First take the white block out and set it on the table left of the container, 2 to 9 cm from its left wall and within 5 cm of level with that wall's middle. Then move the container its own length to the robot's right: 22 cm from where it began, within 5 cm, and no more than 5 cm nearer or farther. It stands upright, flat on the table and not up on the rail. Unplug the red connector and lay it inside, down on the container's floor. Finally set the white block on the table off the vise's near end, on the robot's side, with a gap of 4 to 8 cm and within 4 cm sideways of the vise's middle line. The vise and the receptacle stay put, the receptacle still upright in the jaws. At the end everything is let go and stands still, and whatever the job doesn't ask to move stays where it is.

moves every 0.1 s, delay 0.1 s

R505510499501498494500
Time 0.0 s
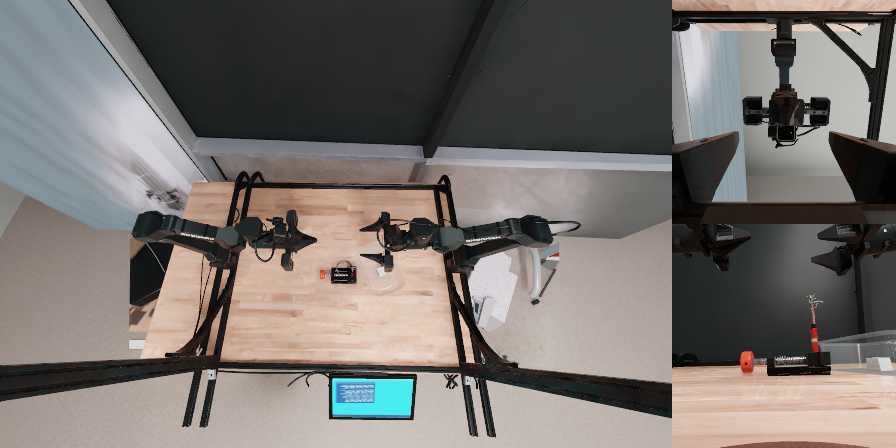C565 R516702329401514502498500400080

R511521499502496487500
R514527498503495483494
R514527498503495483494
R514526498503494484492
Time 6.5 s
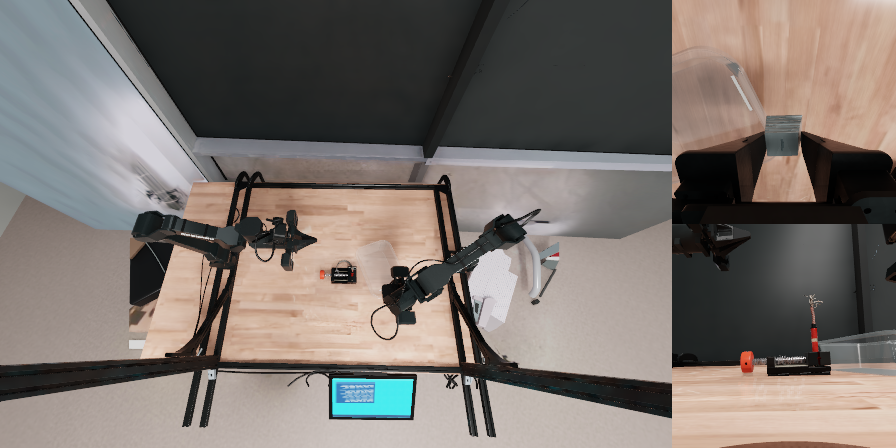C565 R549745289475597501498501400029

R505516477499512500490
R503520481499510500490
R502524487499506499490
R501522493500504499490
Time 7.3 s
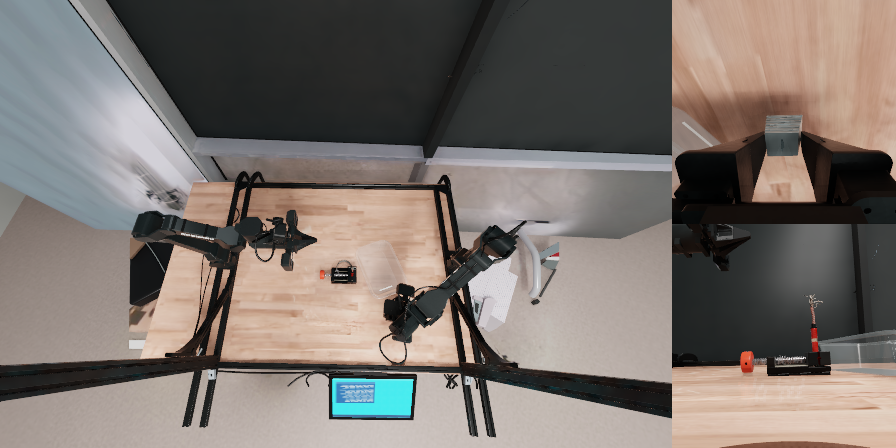C565 R550757280475597505482501402029

R500510500
R500508500
R500507500
R500506500
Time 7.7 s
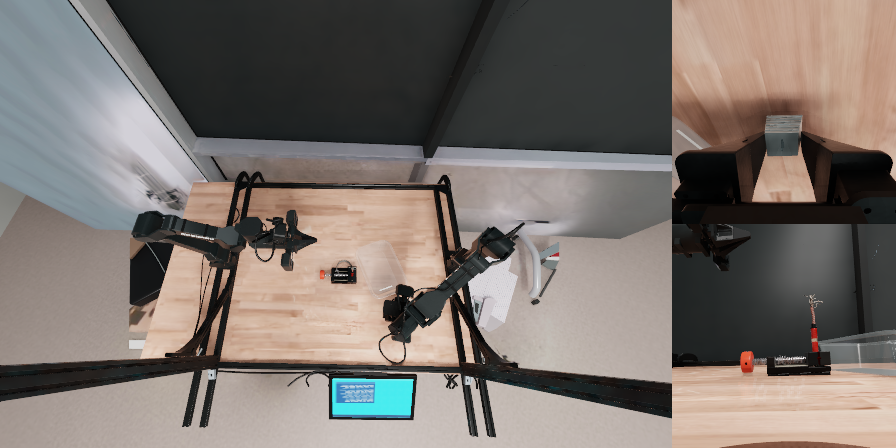C565 R550761280475597505482501402029

R500507500
R500506500
R500504500499501500520
R500502500499501500520
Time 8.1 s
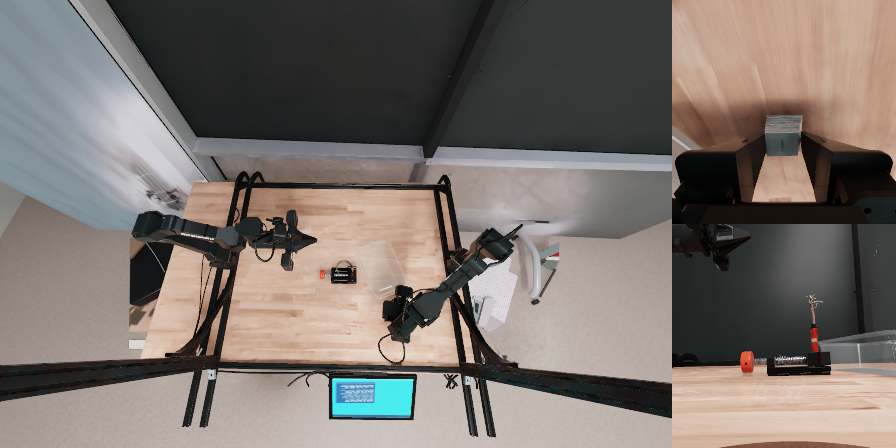C565 R550763280475597505482501402030

R501501500500500500518
R501501500
hold
hold
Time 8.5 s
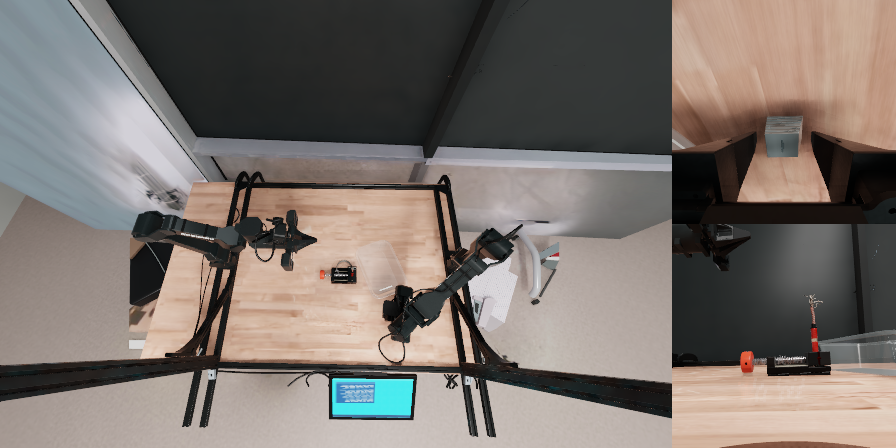C565 R551763280475597505482500402048

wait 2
R500487500
R500474501
R499468505504495498500
R500470510508491496500
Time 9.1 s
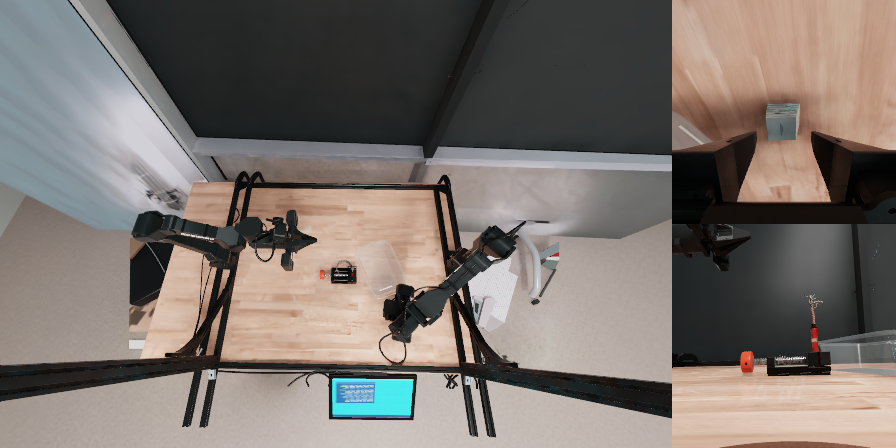C565 R550755281476597506483502401048

R500478513510488495500
R499486515511487494500
R499491516511486494495
R499492515511486494495
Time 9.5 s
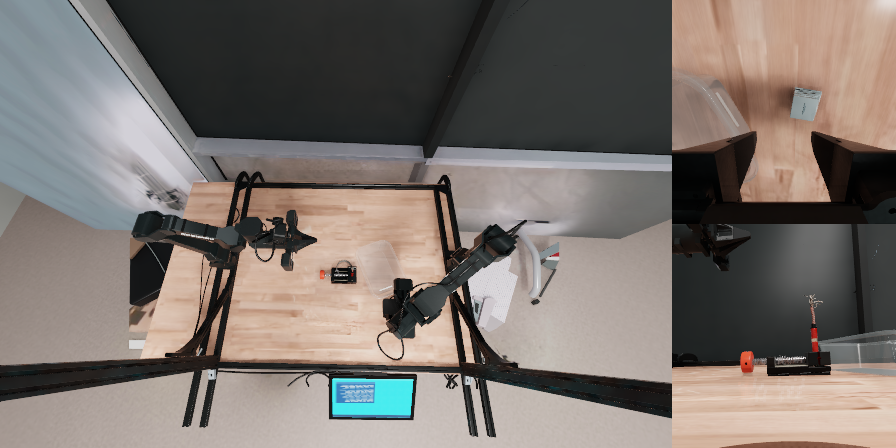C565 R550748287483597516503516401047

R500496509507492496500
R500496508506493497500
R500495509507492497500
R499495510507491496500
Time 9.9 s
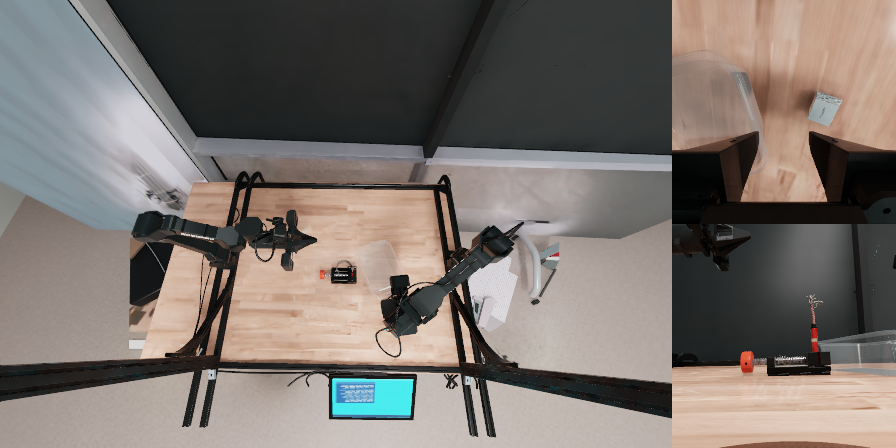C565 R550746290485596522516525404044

R499497506504495497500
R500498505503497498500
R499497505504496499500
R500497506505495498500
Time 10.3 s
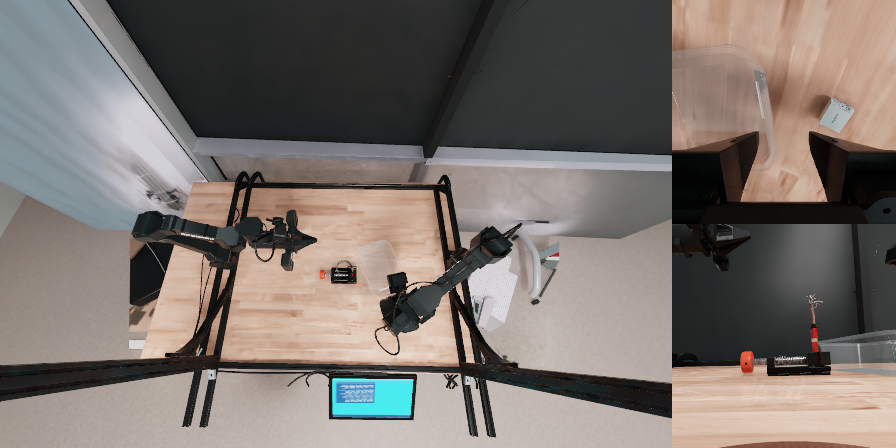C565 R550745293487595527523529407044

R500497506505494497500
R499497505504495498500
R499498504503497499500
R500499502
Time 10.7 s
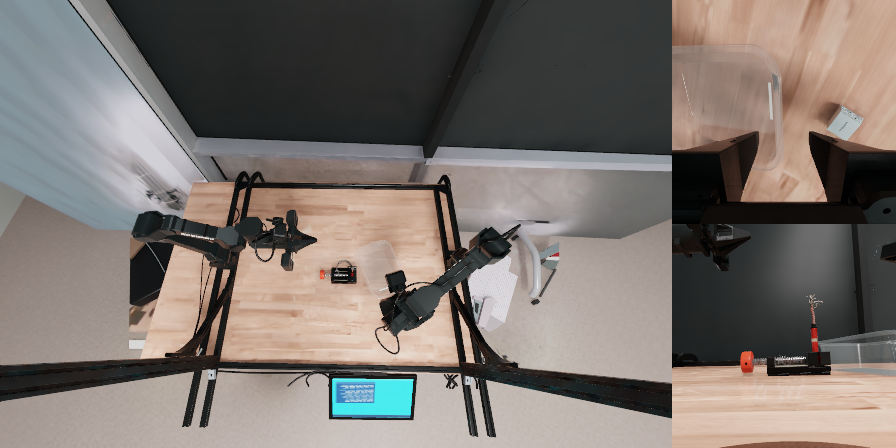C565 R550744295488594531531533411044

hold
hold
hold
R498509504500500499494
R497518507500500499494
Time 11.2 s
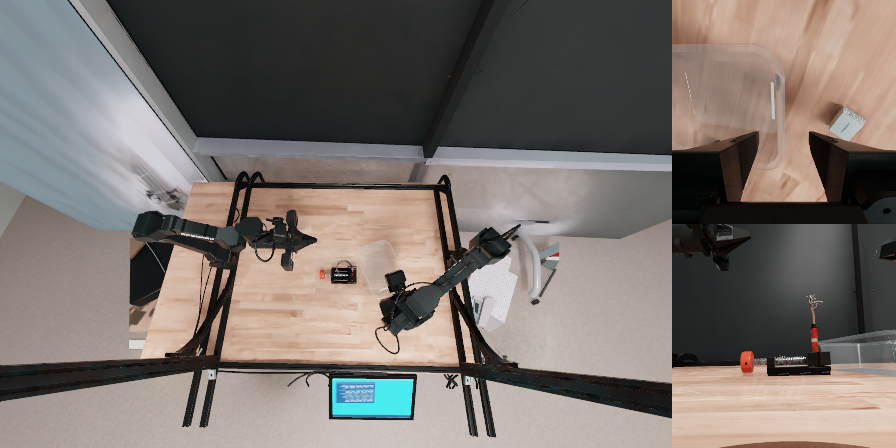C565 R550744295488594532531534411042

R496522508500500500491
R496521507500500500494
R499513504
R499511503500500500493
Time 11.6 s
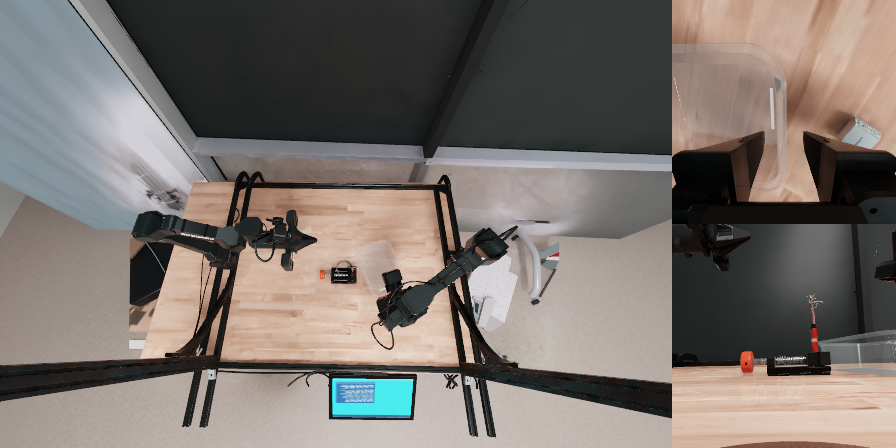C565 R549752298489594531531533411034

R498511503500500501493
R498510503500500500495
R499504501500500500473
R500501500500500500474
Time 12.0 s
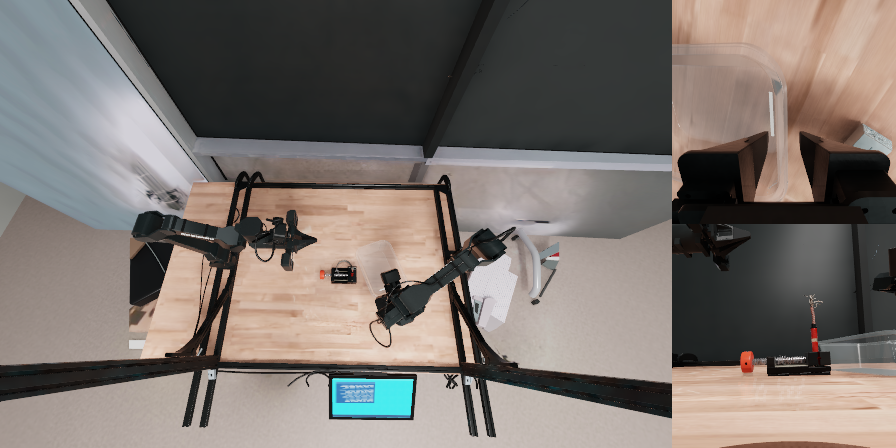C565 R549755299489594532531534411016

R500500500500500500485
R500499500500500500493
R500500500500500500493
R500500500500500500493
R500491500
R501482500
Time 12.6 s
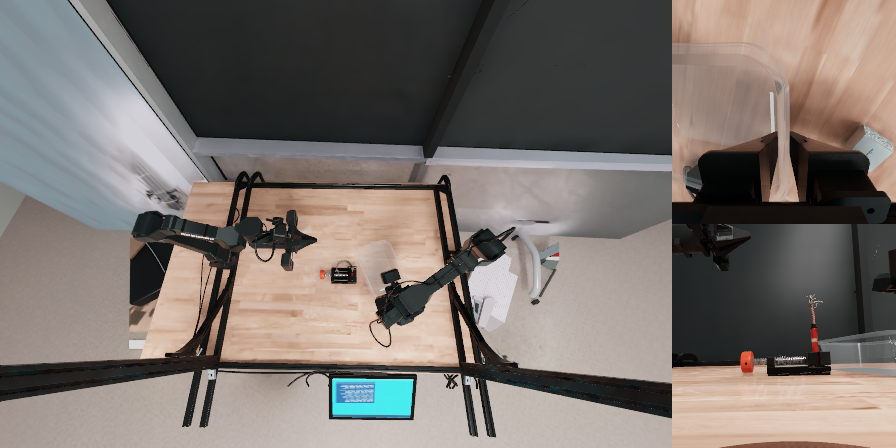C565 R548755299488594531531534411008

R499485499
R500495500
hold
hold
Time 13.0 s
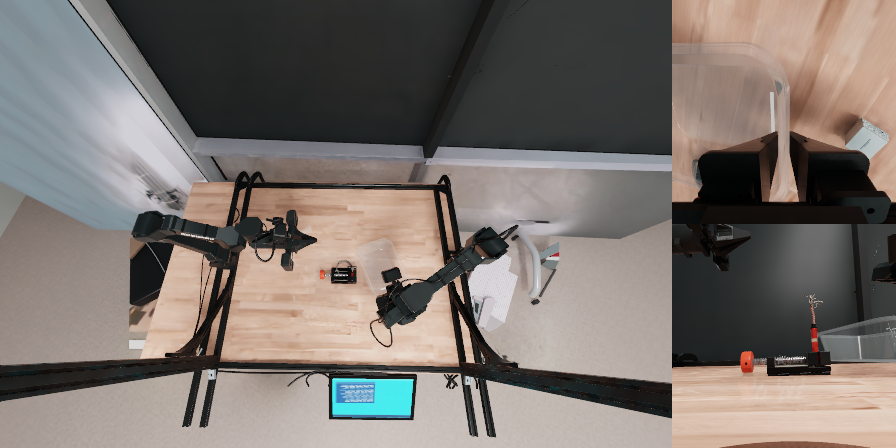C565 R549751299489594532531534411008

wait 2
R500500511
R500499523
R500500530
R499500529
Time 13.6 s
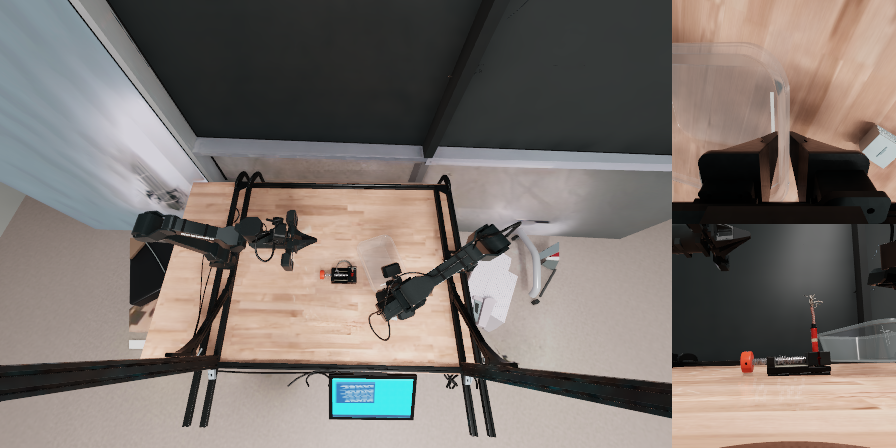C565 R549751306489594531531533411008

R500500530
R500499530501499500493
R500499530
R500499529
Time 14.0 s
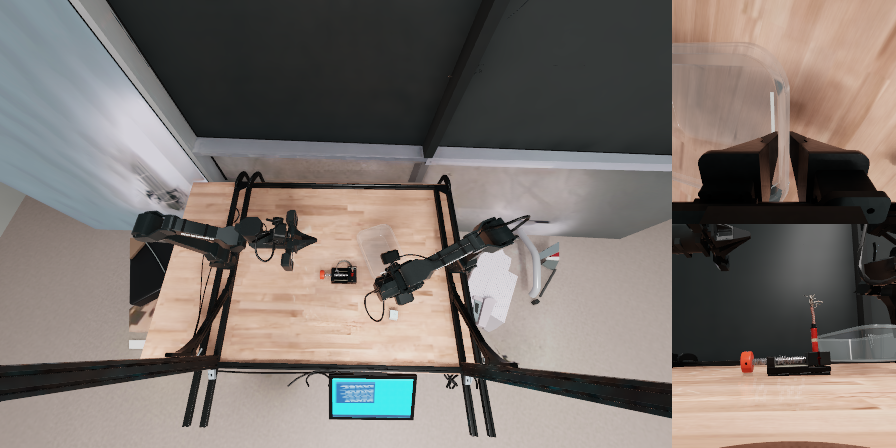C565 R549751318489594531532533411008

R500500529
R500500530501500501493
R500500530
R500500529
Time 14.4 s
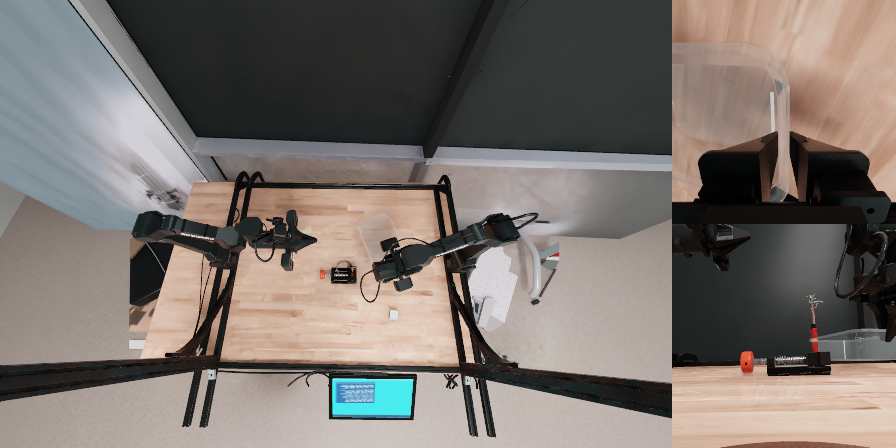C565 R550751330489594531531533411008

R500500530
R500500530
R500499529501500500493
R500499529
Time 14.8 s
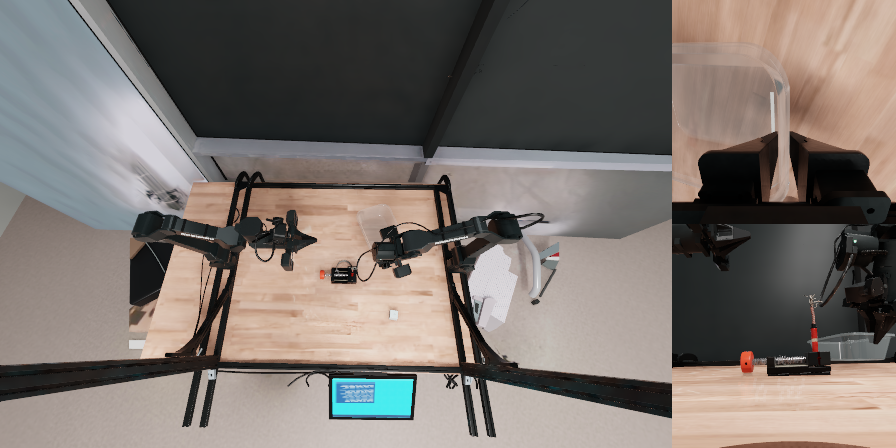C565 R550751341489594531531533411008

R500500517
R500500515
R499500516
R499500518
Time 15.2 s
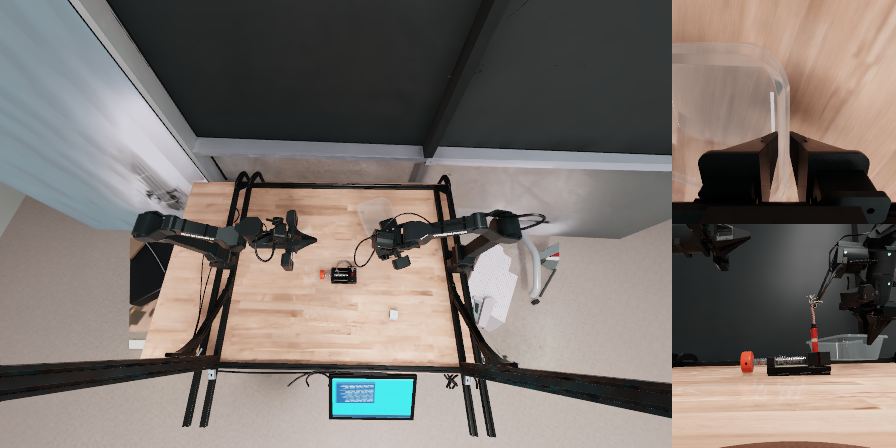C565 R550751349489594531531533411008

R500500511
R499503506
R499506505
R500506505
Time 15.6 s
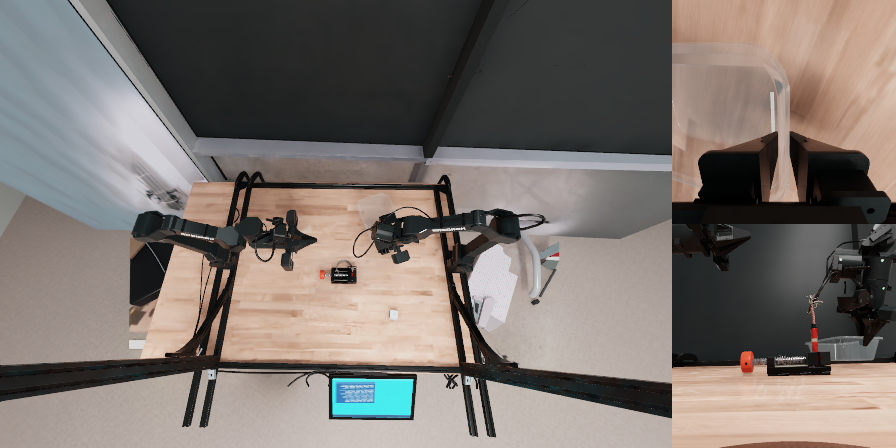C565 R550752352489594531531533411008

R500506504
R500505504
R499505504
R499505504
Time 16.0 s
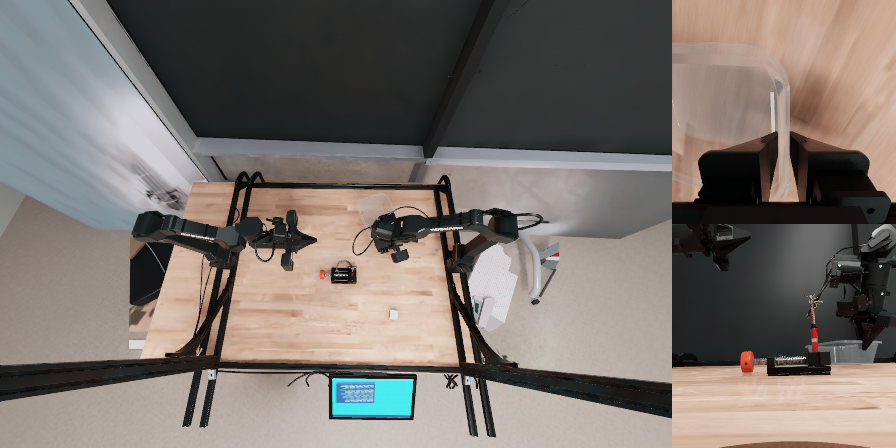C565 R550754354489594531531533411008

R500504502
R500502501501500500525
R500501500501500500525
R500500500500500500520
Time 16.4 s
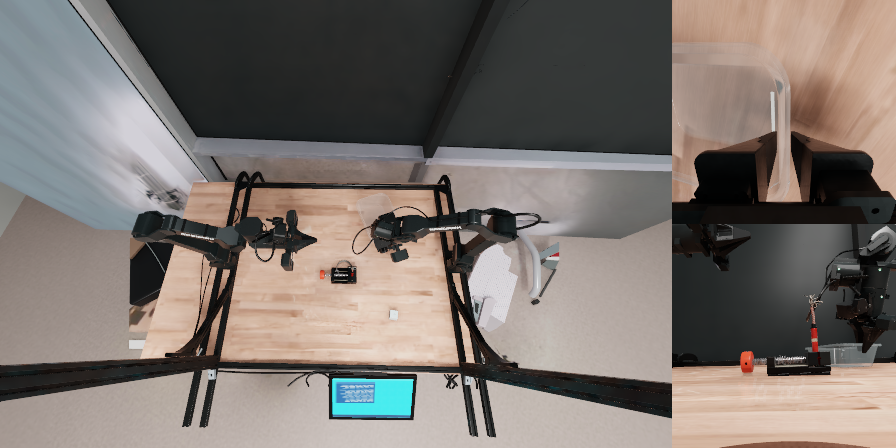C565 R550755354489594532531534411028

R500500500500500500505
hold
hold
hold
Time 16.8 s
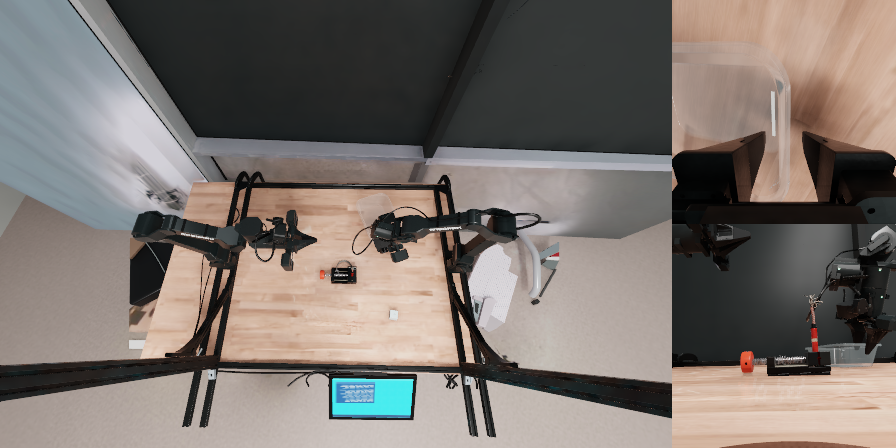C565 R550755354489594532531534411032

hold
R502488496
R503475491499500501500
R498471484496500508500
R495474481493500513500
R492482480491499516500
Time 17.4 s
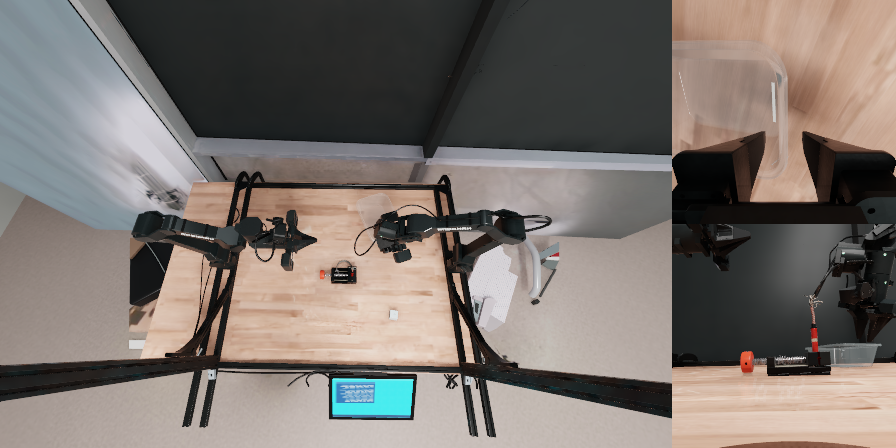C565 R549746349480594528528533410032

R491488482491500516500
R490491482491500517500
R489491482491500517500
R487494481490500517500
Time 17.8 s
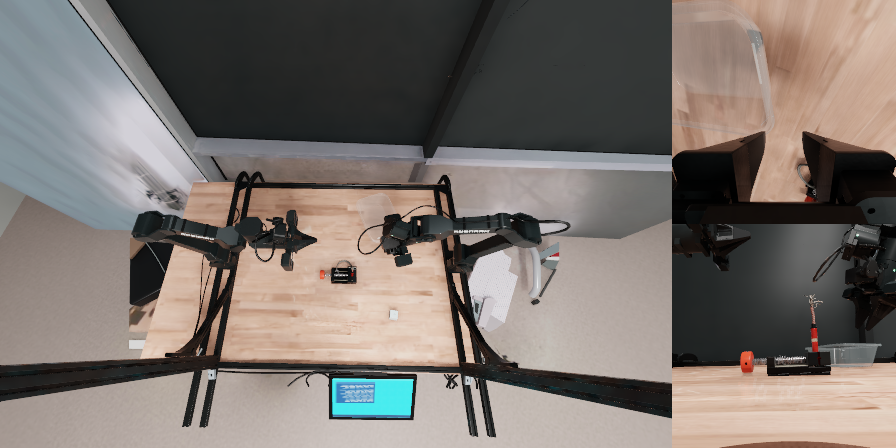C565 R545742342459590517521528406032

R486496481490500517500
R484498480491500517500
R483500480491500517500
R481502479491500517500
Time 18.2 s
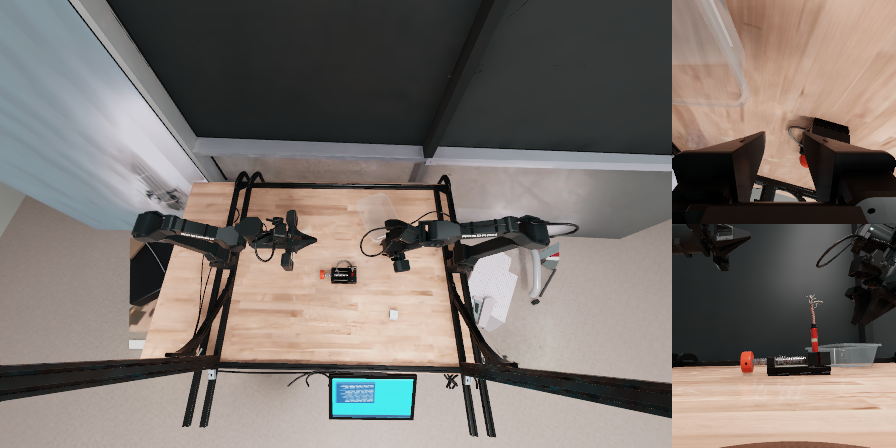C565 R539741335439579507515520403032

R481504479491500516500
R481505479491499516500
R481507479491499516500
R488504488494500509500
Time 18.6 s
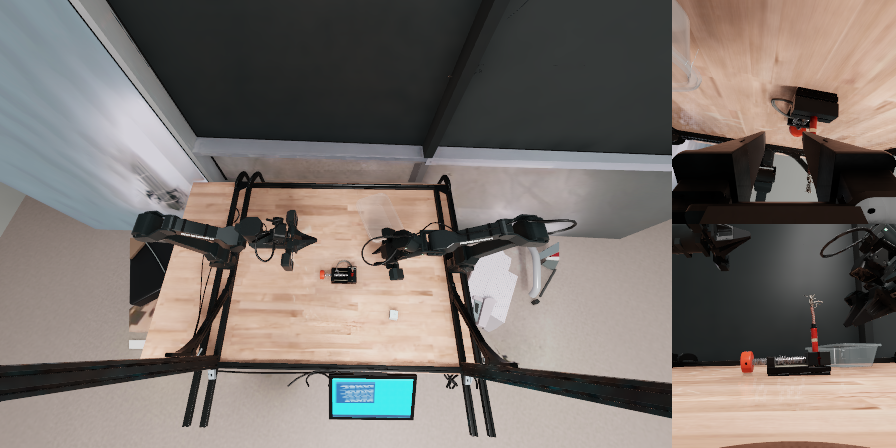C565 R531744327423563498511511401032

R490504489495500508500
R489503489495500509500
R488504487495500509500
R492501493497500506500
